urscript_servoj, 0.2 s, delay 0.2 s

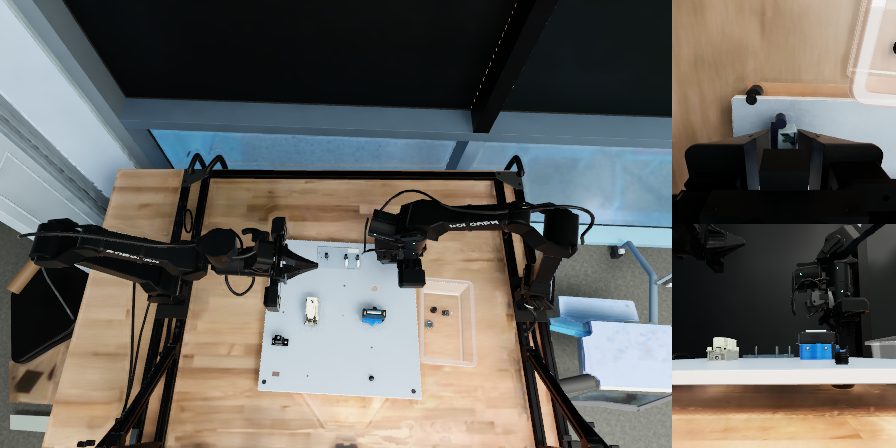R joints -15 105 73 -58 0 -16, 314 -84 61, -1 -1 -100, -2 100 -1, 23. Camera 485 293 1079, 1 -42 -91, -100 -2 0
servoj([-0.2572, 1.8357, 1.2710, -1.0119, 0.0077, -0.2796])
rq_move(183)

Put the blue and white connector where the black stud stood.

servoj([-0.2572, 1.8495, 1.2427, -0.9706, 0.0078, -0.2742])
rq_move(228)
